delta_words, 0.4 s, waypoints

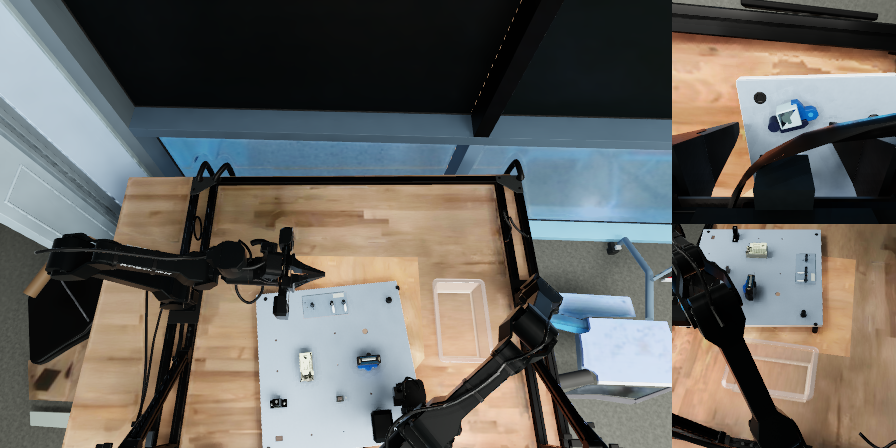R 159 1041 -34, 0 100 1, -100 0 -8, 77. Camera 1089, -1 91 41, 100 1 0

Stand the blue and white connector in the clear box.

R right 0 tipaway 0 close 18
